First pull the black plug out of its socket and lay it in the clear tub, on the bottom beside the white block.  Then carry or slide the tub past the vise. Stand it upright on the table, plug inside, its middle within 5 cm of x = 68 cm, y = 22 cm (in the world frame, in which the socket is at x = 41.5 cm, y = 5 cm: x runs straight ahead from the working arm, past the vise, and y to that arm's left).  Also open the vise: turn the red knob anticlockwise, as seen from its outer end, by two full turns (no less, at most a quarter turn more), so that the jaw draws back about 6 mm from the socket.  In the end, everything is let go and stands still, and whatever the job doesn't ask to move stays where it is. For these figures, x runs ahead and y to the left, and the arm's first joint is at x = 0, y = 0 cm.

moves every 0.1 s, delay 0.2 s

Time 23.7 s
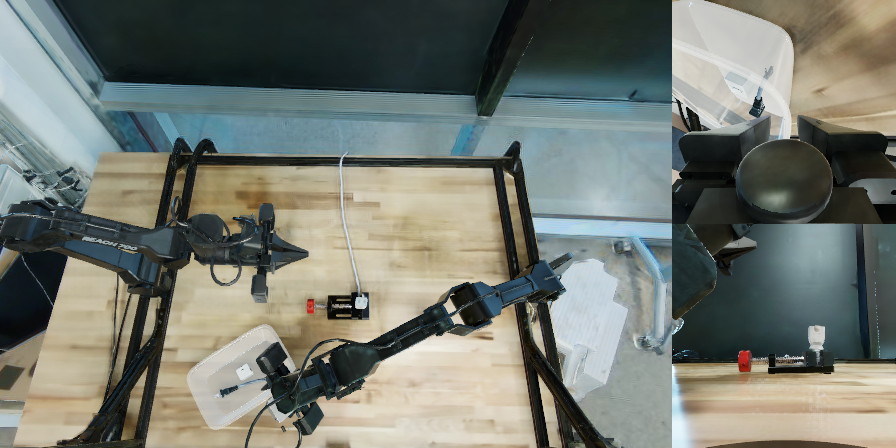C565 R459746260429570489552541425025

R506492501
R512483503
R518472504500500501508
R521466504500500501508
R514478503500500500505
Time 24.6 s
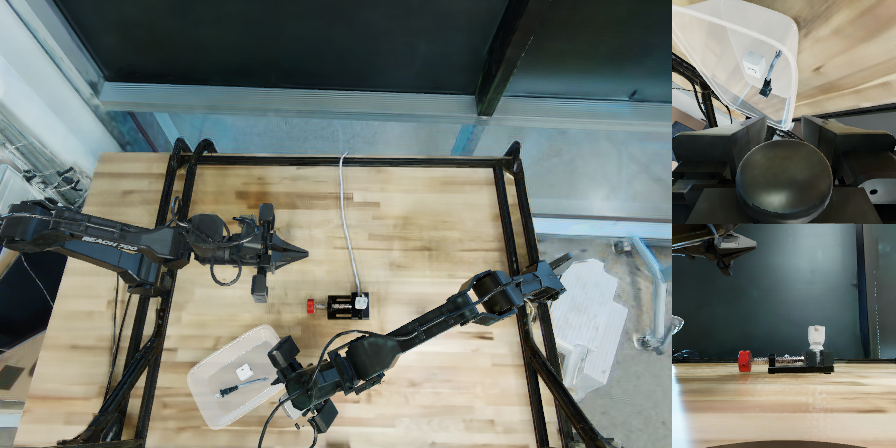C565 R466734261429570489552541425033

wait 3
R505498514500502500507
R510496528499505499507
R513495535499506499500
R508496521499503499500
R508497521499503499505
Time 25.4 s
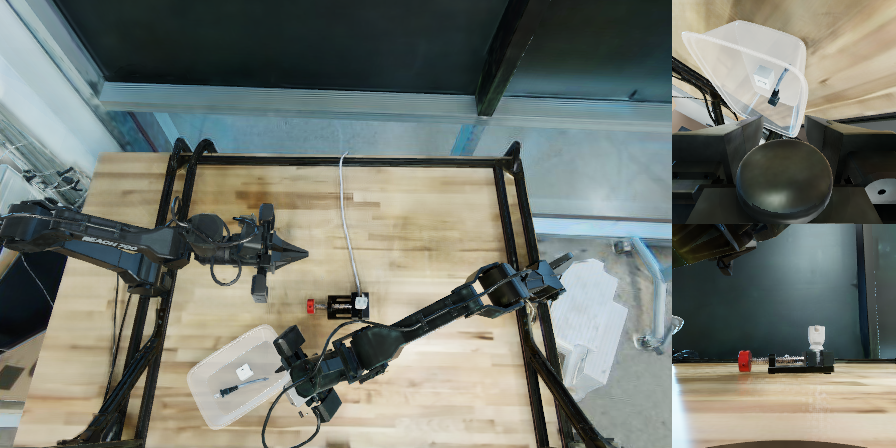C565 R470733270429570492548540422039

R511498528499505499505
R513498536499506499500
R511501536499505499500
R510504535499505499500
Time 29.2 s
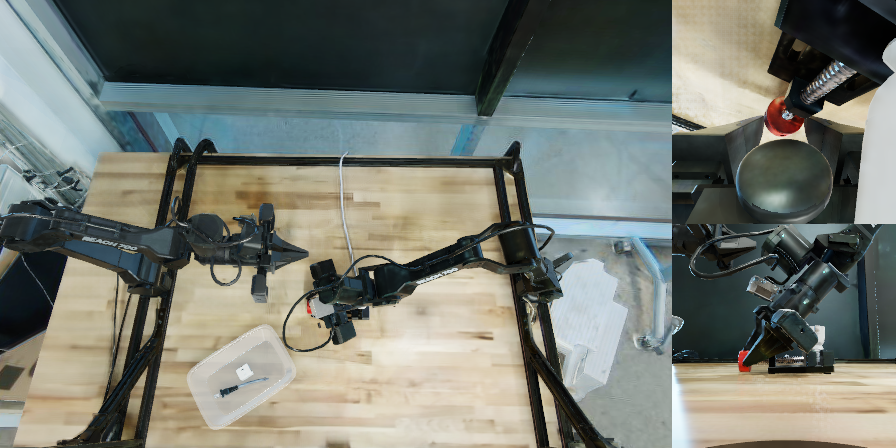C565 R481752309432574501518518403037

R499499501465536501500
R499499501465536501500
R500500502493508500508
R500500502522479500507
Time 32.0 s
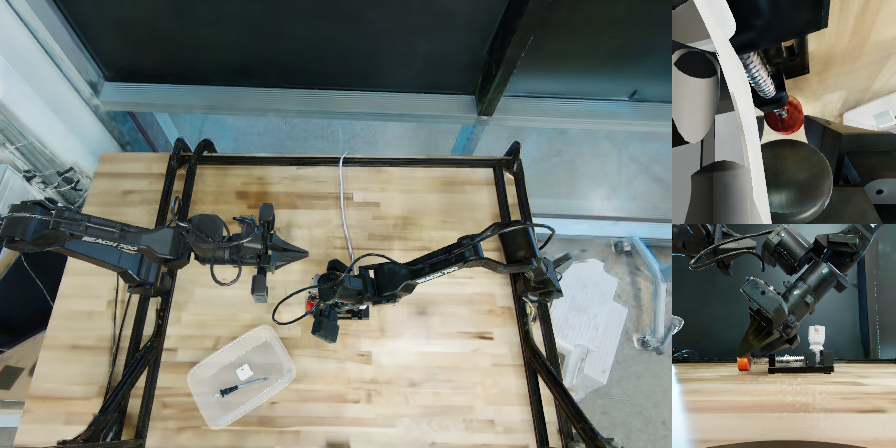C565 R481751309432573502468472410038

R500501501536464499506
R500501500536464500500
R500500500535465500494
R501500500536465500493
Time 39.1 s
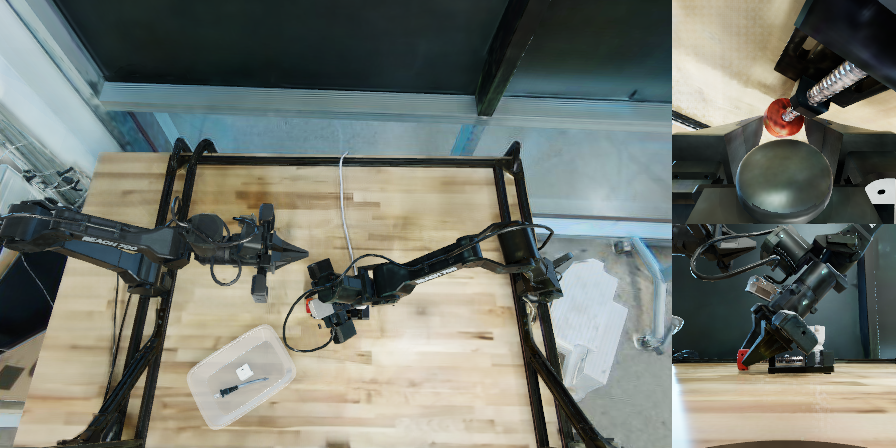C565 R480751309432573501535533412038

hold
R499500499486514500489
R499500499472528500489
R499499500464536500490
R500500500464536500491
R499499500465536501500
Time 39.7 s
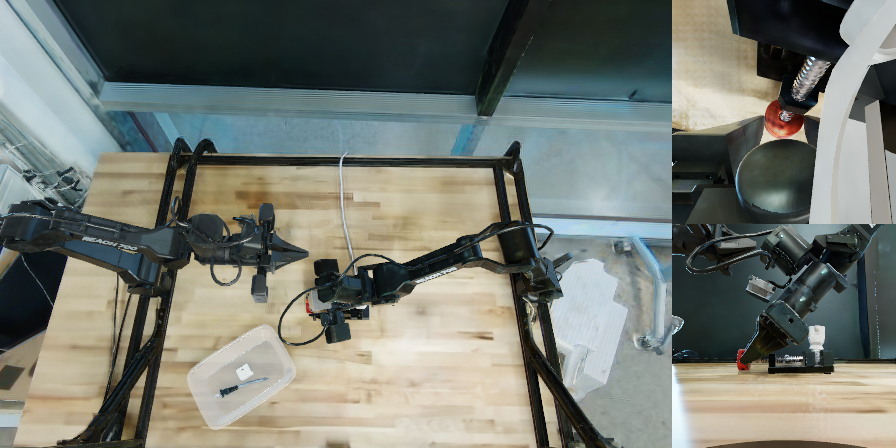C565 R481752309433574501505506400036

R499499500465536501500
R499500500493507500508
R500500500521479500507
R500500499536464500506
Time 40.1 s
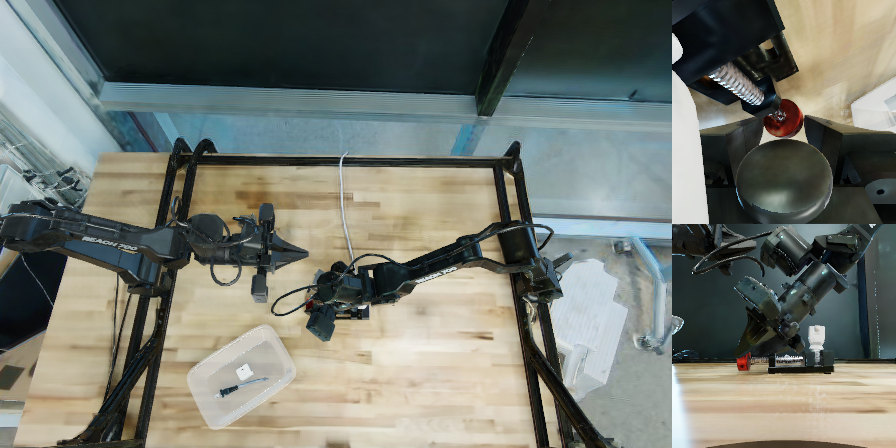C565 R480752310432574502464469412038

R500501498536464500500
R500501498535464499494
R500500497535464499493
R499499498506493500485
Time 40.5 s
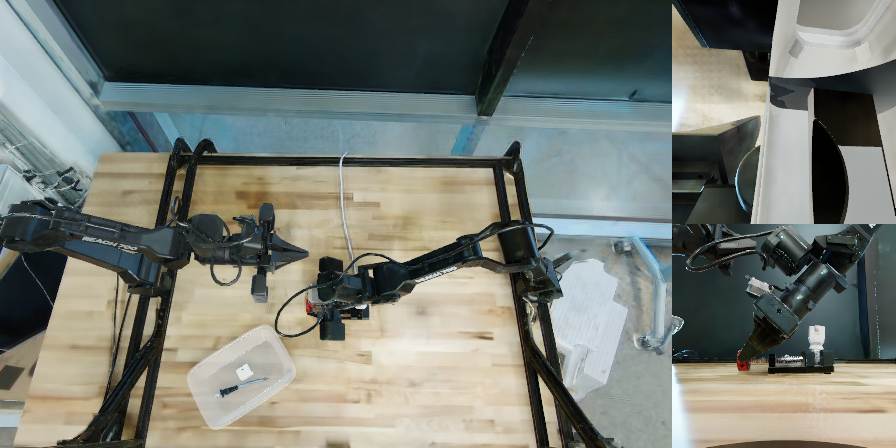C565 R480751310432573502516518403043

R500501500478521500488
R500501500464536500490
R500501499464536500491
R500500500500500500500
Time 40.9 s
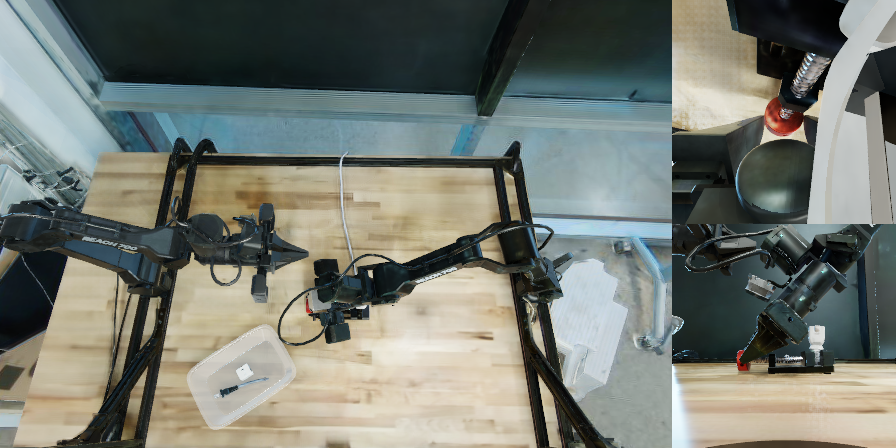C565 R480751309432573501513514402037

R500500500500500500514
R497491498515484502500
R499495499506493501496
R499497497498500501488
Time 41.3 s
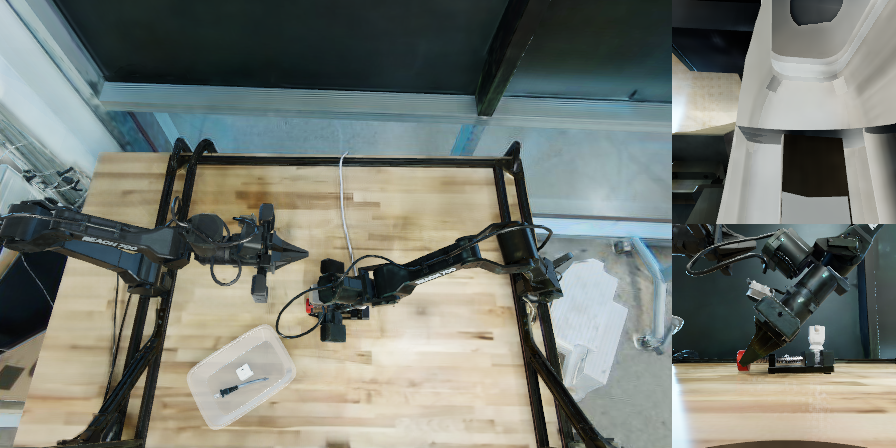C565 R481753311433575503507511401048

R500500497499499500492
hold
hold
hold
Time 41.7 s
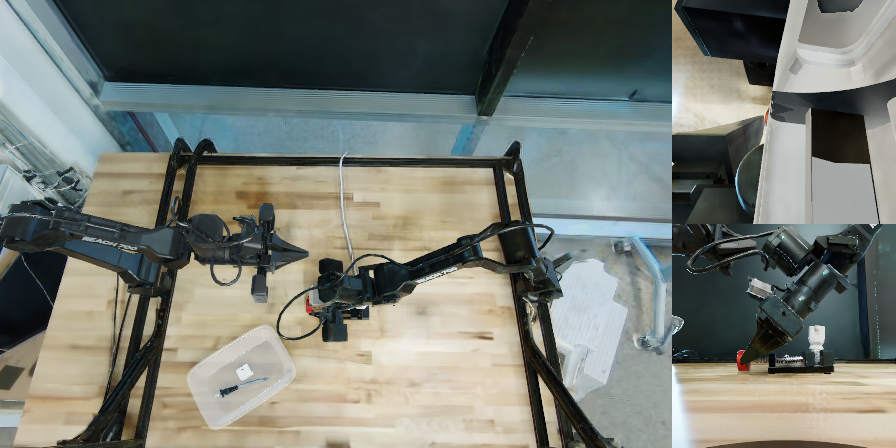C565 R481752310433574502506508401037

R499499498505495500508
R499498498511489500508
R499498497513486500506
R498498497513486501500
R498498496513486501496
R499499496513486500495
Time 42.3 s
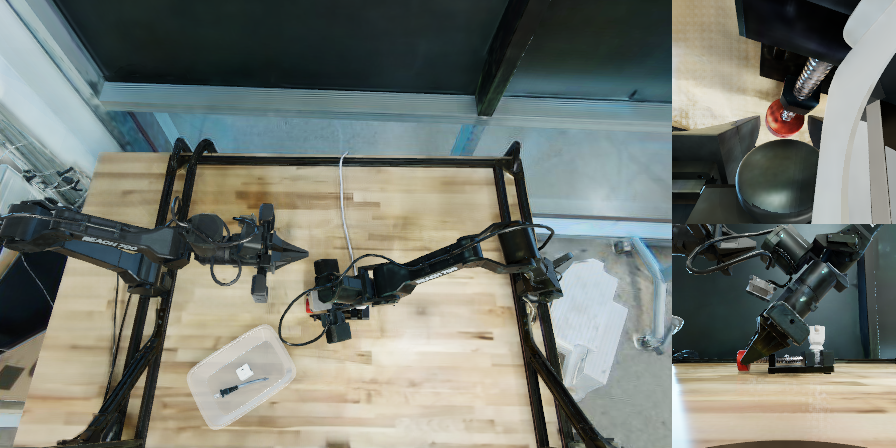C565 R481751310432574502522523405045

R499499498493505500484
R499500499474525500486
R500500499464536501491
R500500499464536501492
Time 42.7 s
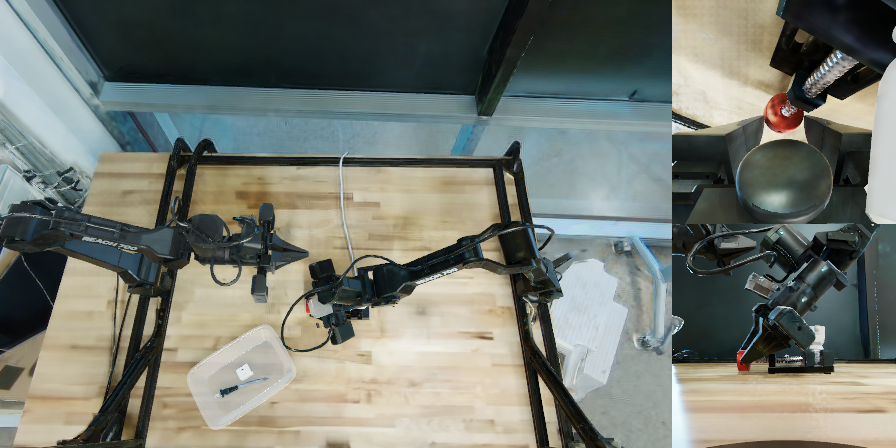C565 R480751309432573502516517403036

R501502498464535500500
R501502498464534500500
R501502497493506500509
R501503495521478499510
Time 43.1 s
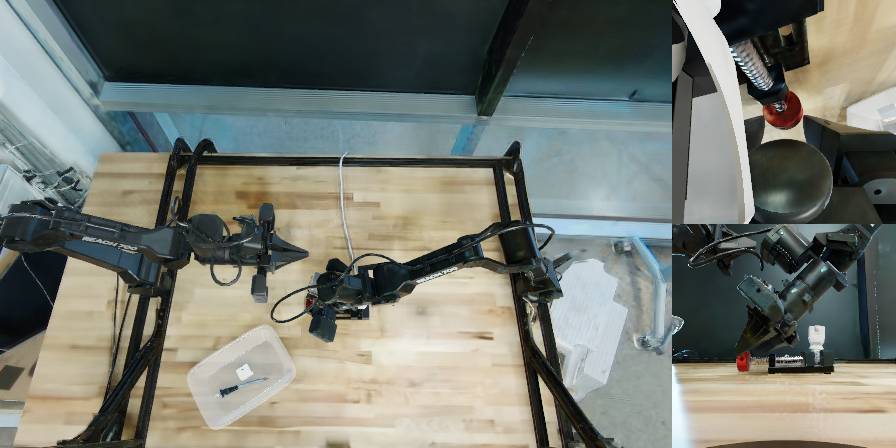C565 R479750310431572504465472411036

R502503495536463498508
R500500499536464499500
R500500499535464499493
R500500498535464500493
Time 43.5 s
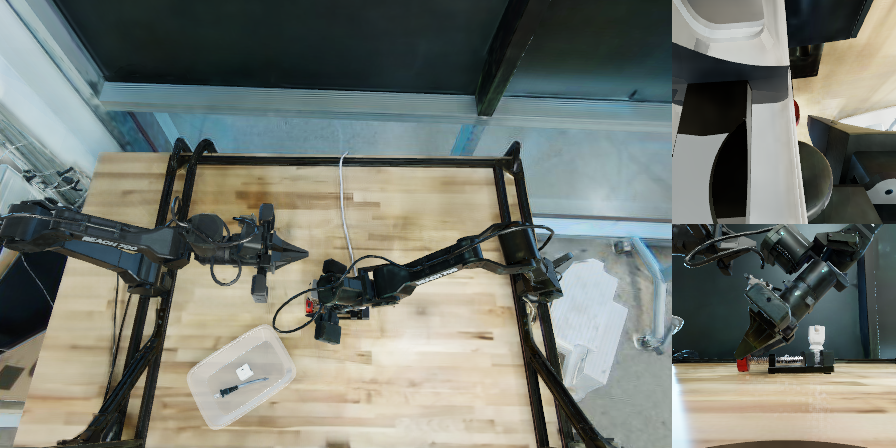C565 R480751309432573503502506400044

R500501499506493500486
R500500499478521500489
R500500499464536500491
R501502499465535500493
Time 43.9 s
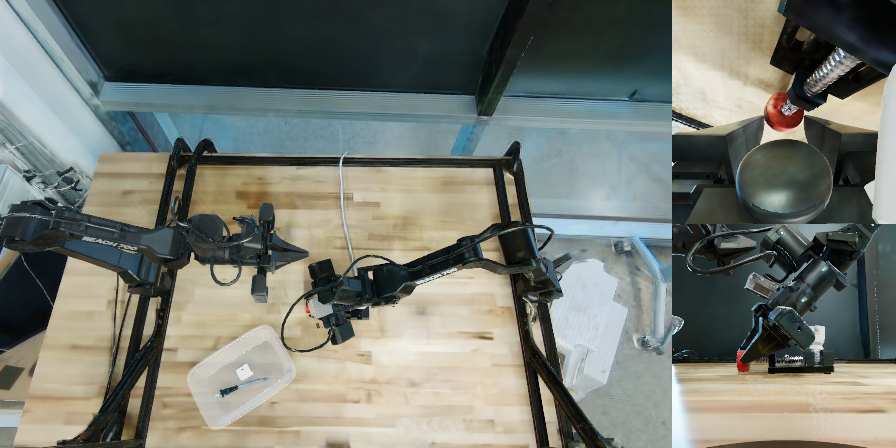C565 R480750309431573502516517403035

R501502498464535500500
R501502498464535500500
R501503497493506499514
R502504496521478498512
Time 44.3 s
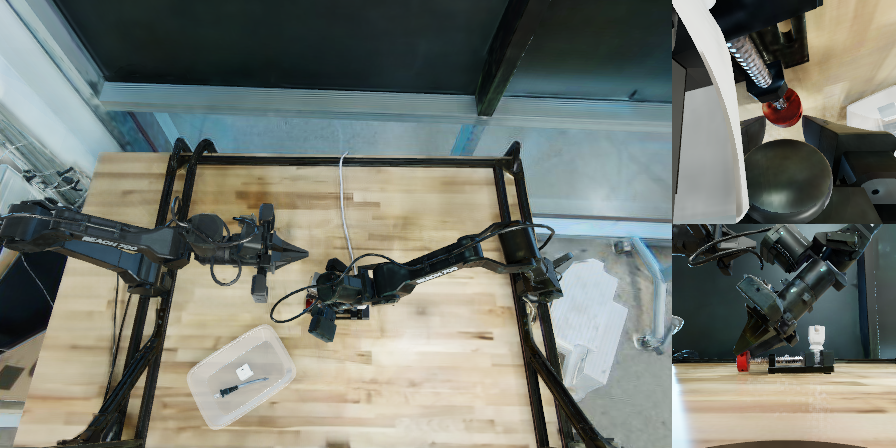C565 R479749311430572504465471411033

R502503495536462498508
R500500498535464500500
R500501499535464500493
R500500499535464500493
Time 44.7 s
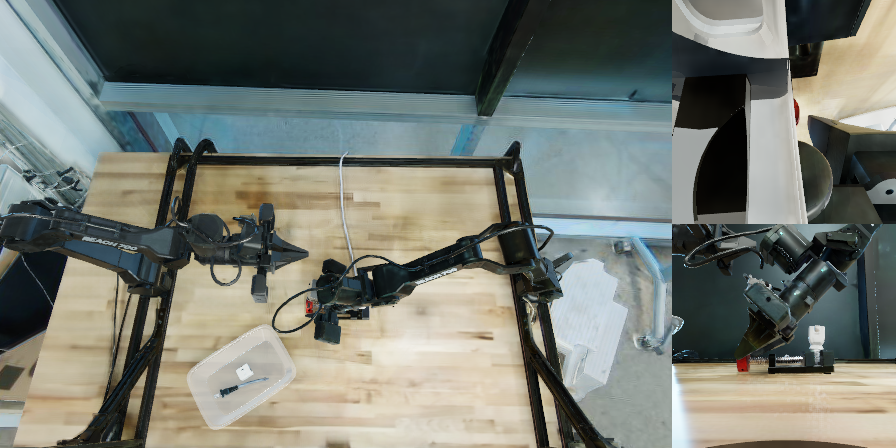C565 R480751309432573502503506400045

R500500499507493500485
R500500498478521500489
R501501499463536500491
R501501499464535500493
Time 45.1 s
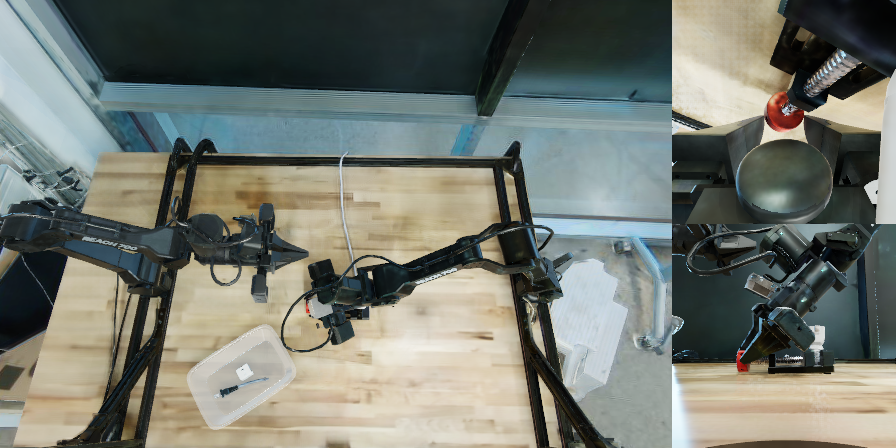C565 R480750309431573502516518403035

R501502499465535500500
R501502498464535500500
R502502497493506499511
R502503496521478499511
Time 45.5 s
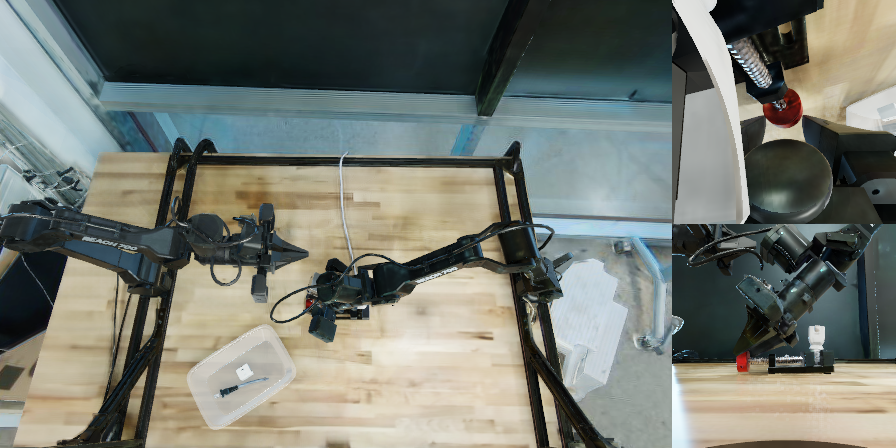C565 R479750310430572504465472411034

R502503495536462498508
R500501499535464499500
R500500498535465500494
R500501498535464500494
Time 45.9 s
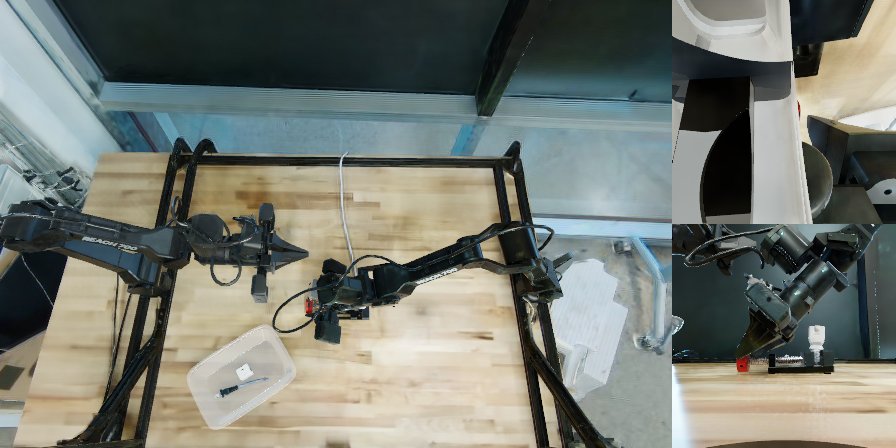C565 R480751309432573502503506400043

R500501498521478499500
R500500499507493499500
hold
hold
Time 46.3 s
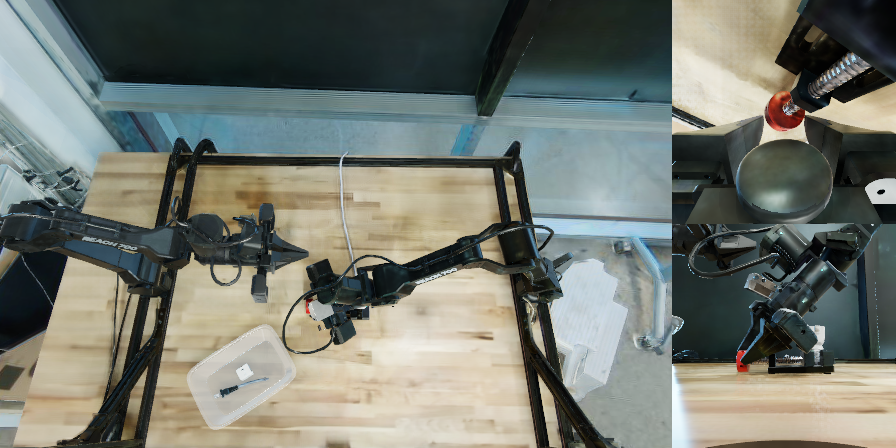C565 R480751309432574502534534412038

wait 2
R500502500
R501504501
R501503501486514500489
R500501500471528501489
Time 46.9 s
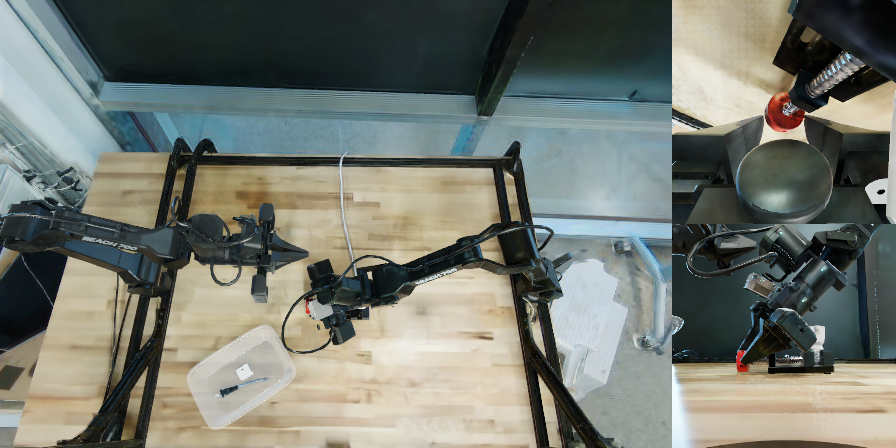C565 R480751309432573502534533412038

R500501501464536501491
R501501500464535500492
R500500500500500500500
R500500500500500500500
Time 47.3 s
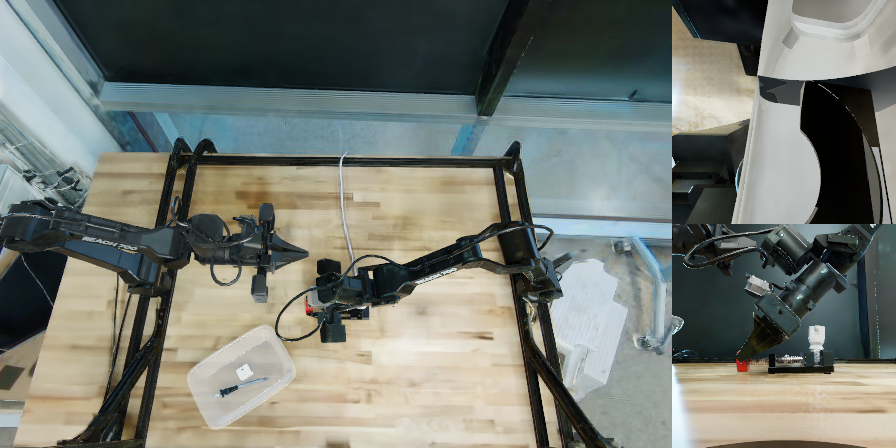C565 R480751309431572502506508400036

R501499499512488500509
R501493498500499501514
R499491496495503502500
R501496497498501500494
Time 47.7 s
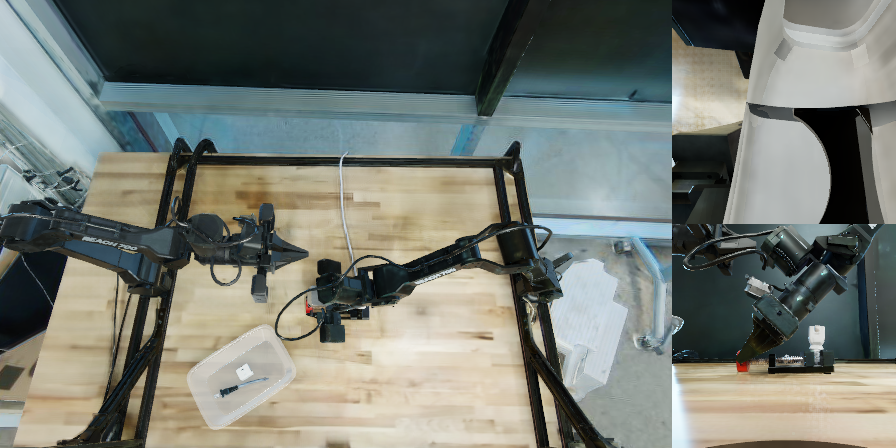C565 R481753310433574502503506400040

R499497498500500501488
R500499499500500500492
hold
hold
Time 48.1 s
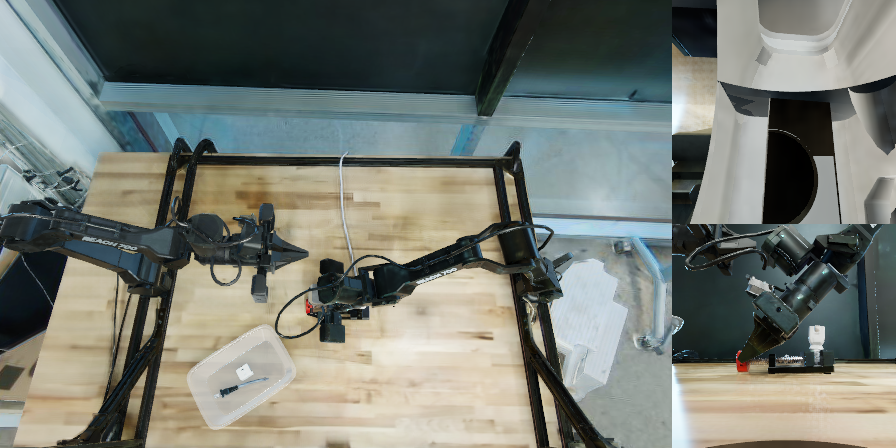C565 R480752309432573502501504400036

hold
R499499499500500500493
R499499499500500500493
R500500500500500500494
R500500500500499500504
hold
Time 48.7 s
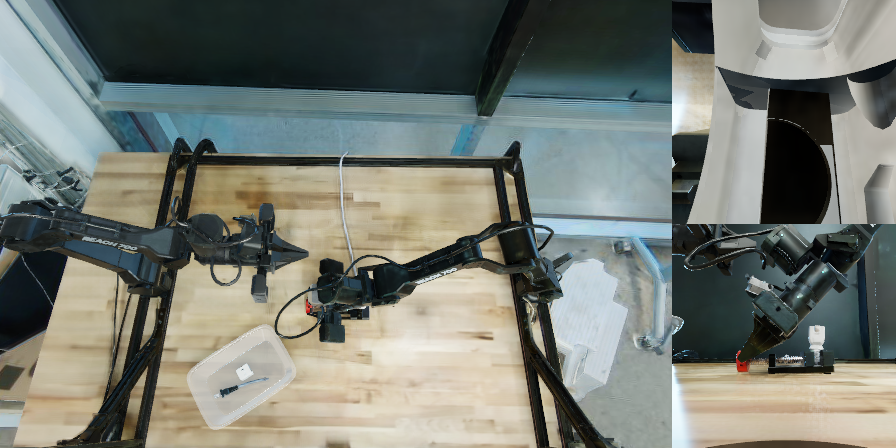C565 R480751309432573502501504400035

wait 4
R500500500489512501490
R500500501477523501490
R500501500471530500509
R500500499470530500500
R500500499496504500514
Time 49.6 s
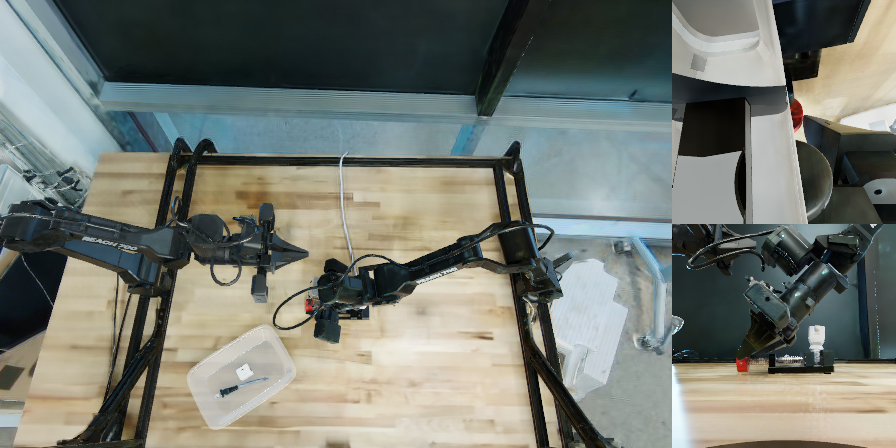C565 R480751309432573502477481405037

R500501499522478500507
R500502499536464499500
R500501501536465499500
R501501501535465500493
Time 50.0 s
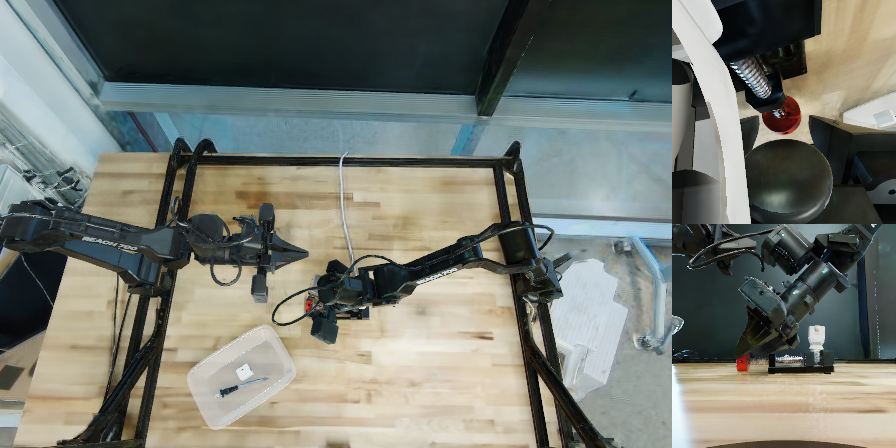C565 R480751309431573502492495400045

R501502500535465500494
R501502500507493499487
R500501500479522499490
R500501500464537500490
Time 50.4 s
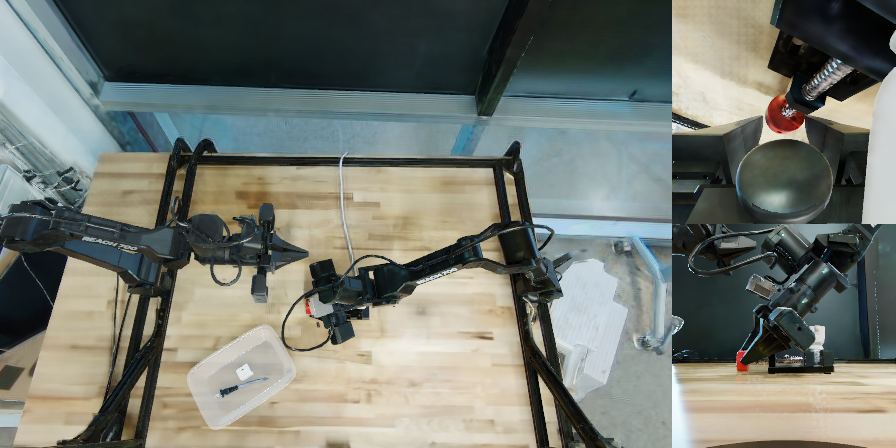C565 R480751309432573501532532411038

R500501501464536500492
R501503500464535500500
R502503500464535499500
R502504499493507499509
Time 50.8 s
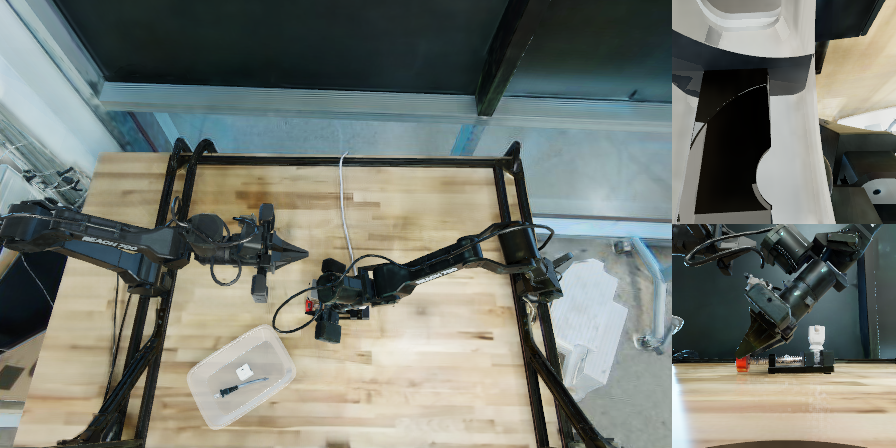C565 R480750309431572502479483404036

R502504499522479499509
R503504497536463499507
R501502500535465499500
R500501500535466500495
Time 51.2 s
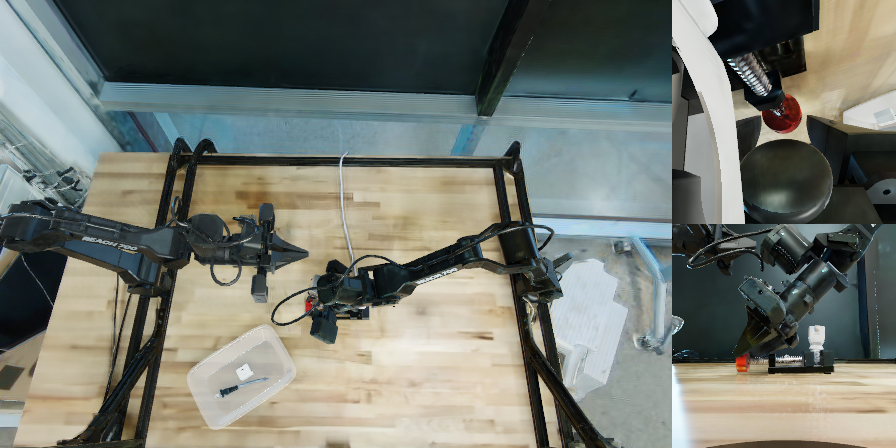C565 R480751309431573502493496400043

R500501500536466500495
R501502500507493500487
R501502500478521499490
R501502501463537499491
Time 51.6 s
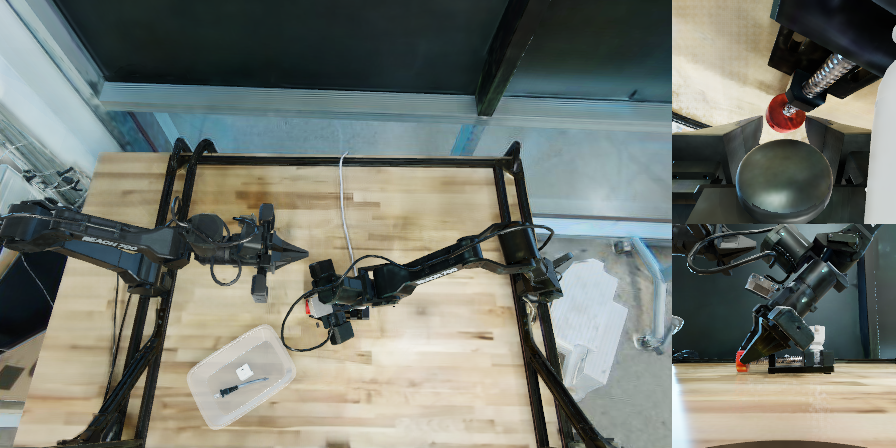C565 R480751308431572501532533411038

R501502501464536499492
R501503501465535500500
R501503500465536499500
R502504499493507499509
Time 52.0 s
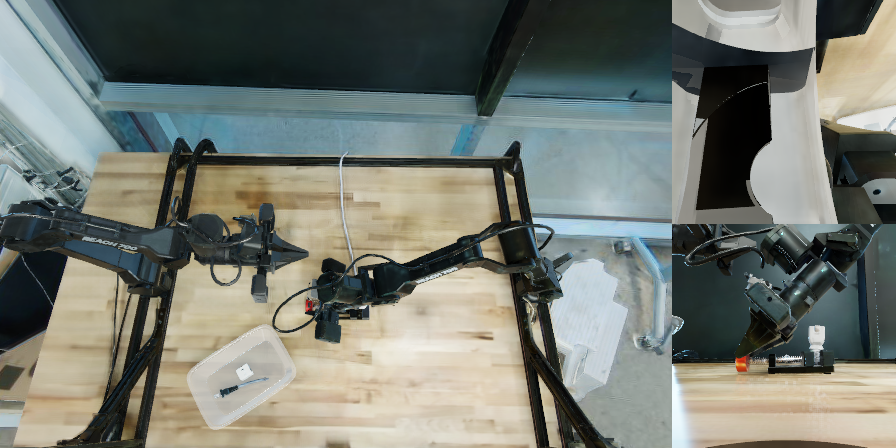C565 R480750309431572502480483403036

R501503499521479499509
R503505498536464498507
R501502500536464499500
R501501500535465500495
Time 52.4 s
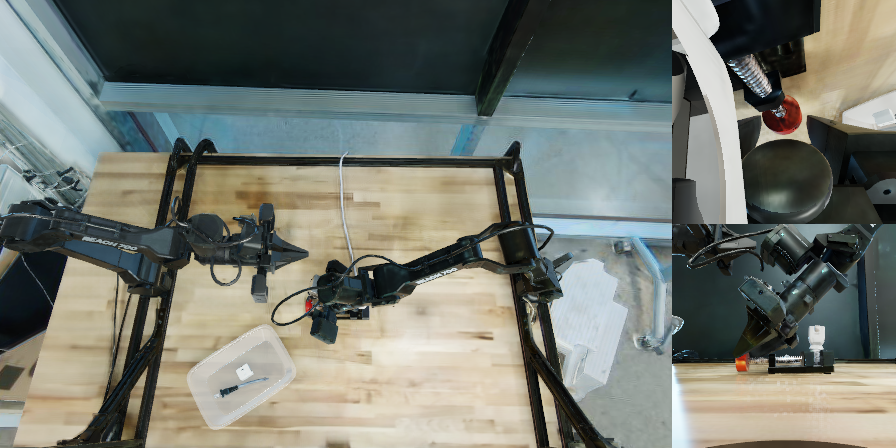C565 R480751309431573502492495400044

R500501500536465500495
R501502500507494500487
R500501500478522500490
R501502501463537499490
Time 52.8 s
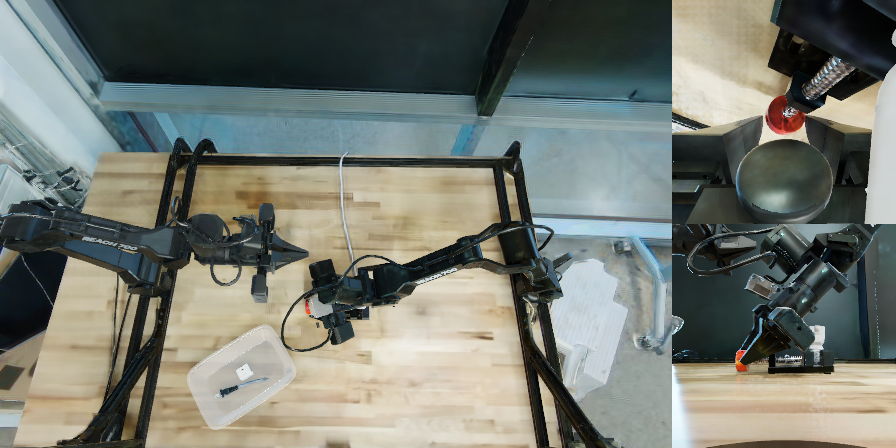C565 R480751309431573502532532411038

R500502501464535500492
R501503501465535500500
R502503500465535499500
R502503499493507499509
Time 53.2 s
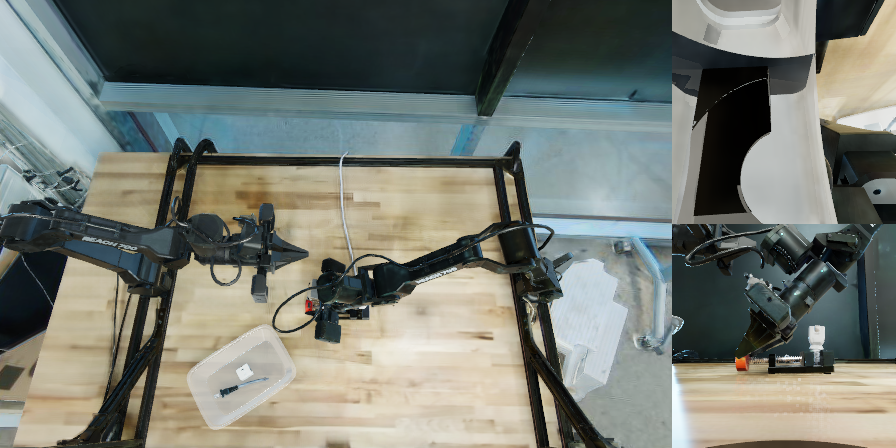C565 R479750309430572502480483403036

R502503499521479499508
R500500500500500500506
R500500500500500500500
hold
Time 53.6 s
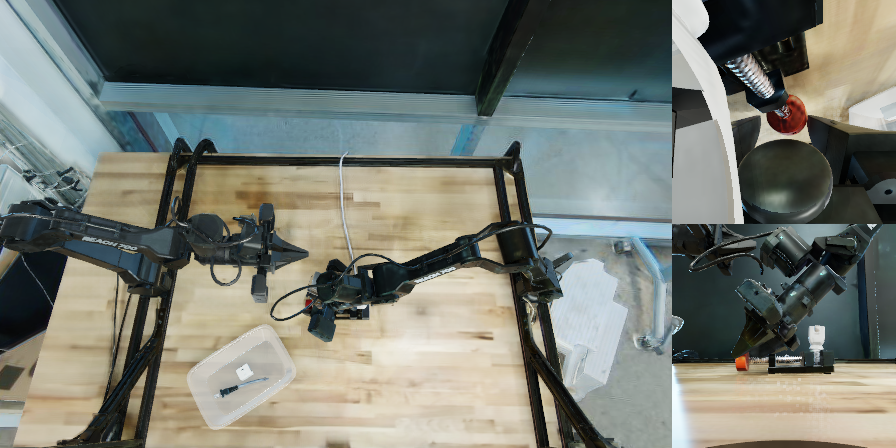C565 R480751309431573502482485403044

R500500499507493500500
hold
hold
hold
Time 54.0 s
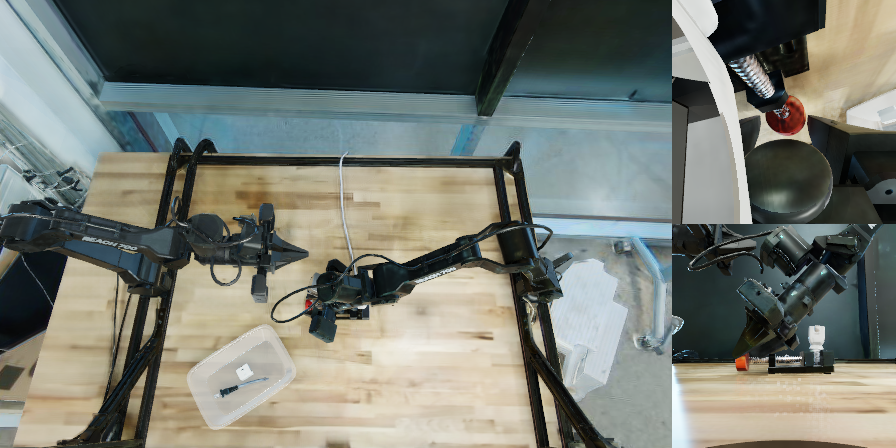C565 R480751310431572502476480405044

hold
R501502500517484499505
R501501500534467500505
R500500500543459500500
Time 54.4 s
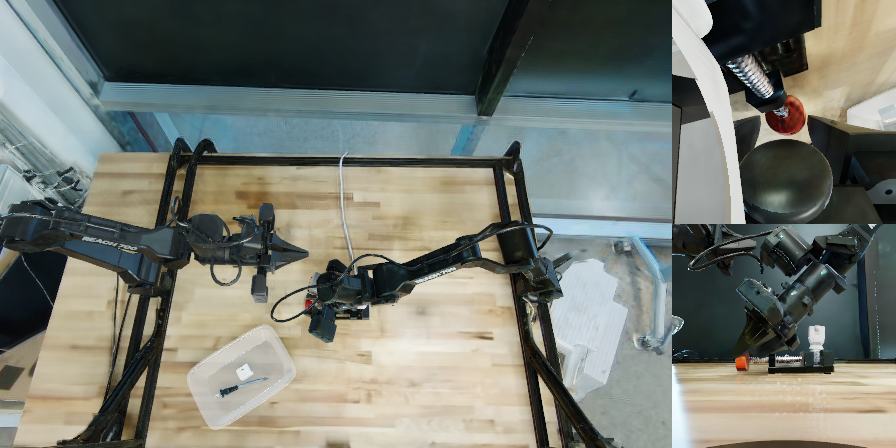C565 R480751310431572502482486403046

R501501500542460499500
R500500500525476500500
R500501501508492500500
hold
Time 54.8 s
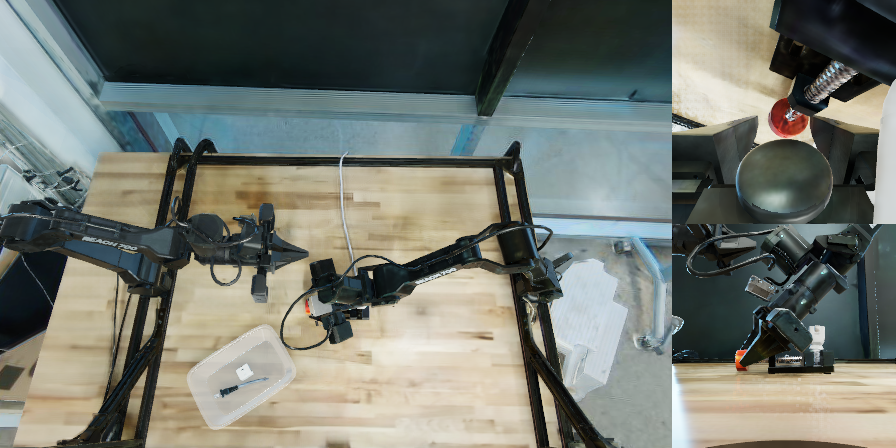C565 R480751310431572503536537414049

hold
hold
hold
hold
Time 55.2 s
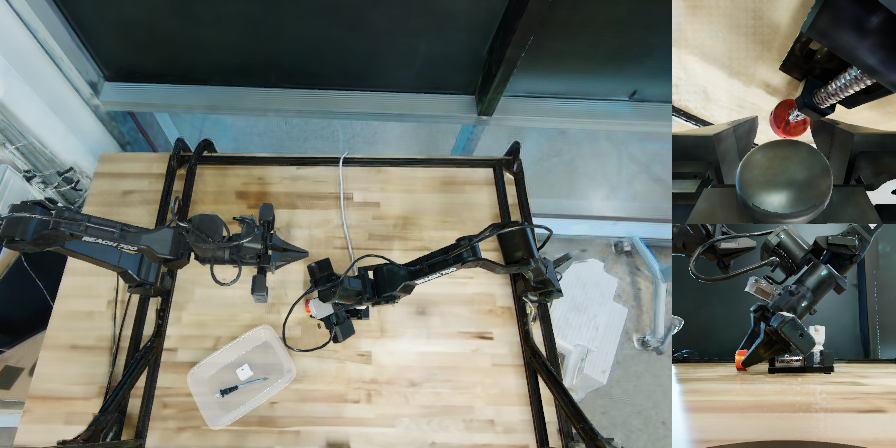C565 R480751310431572503534535413049

R500500499500500500492
R501500498500500500492
R501500499486513500485
R500500500472527500490
R499499501464535500493
R500499501464535500494
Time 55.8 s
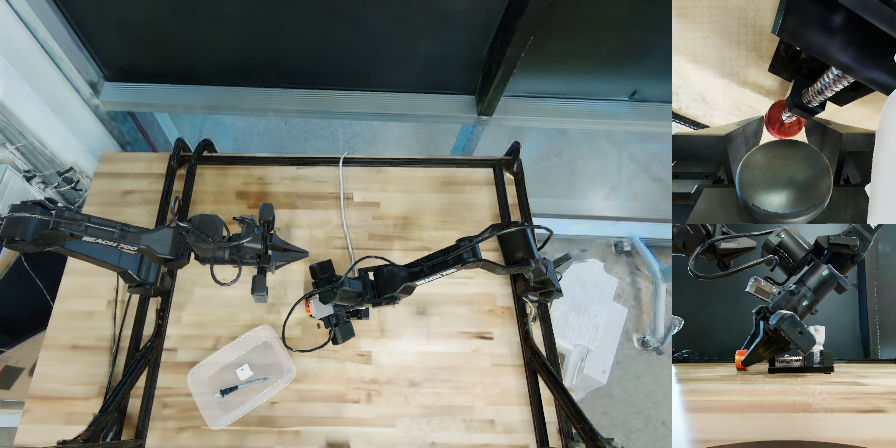C565 R480752309431573502518519404037

R499499501465535500500
R500500501465535500500
R499499501493507501509
R499500501521479500508
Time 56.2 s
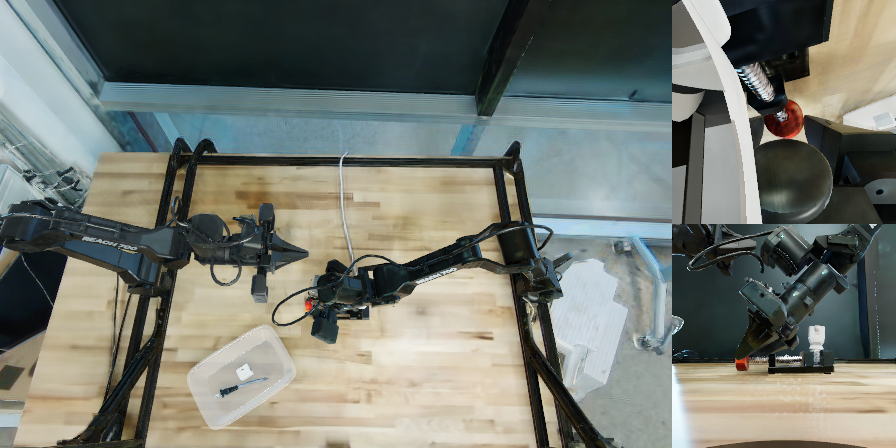C565 R480752309432573502468473409038

R500500500537465500506
R500500500537465500500
R500501500536466500495
R500500500535466500495
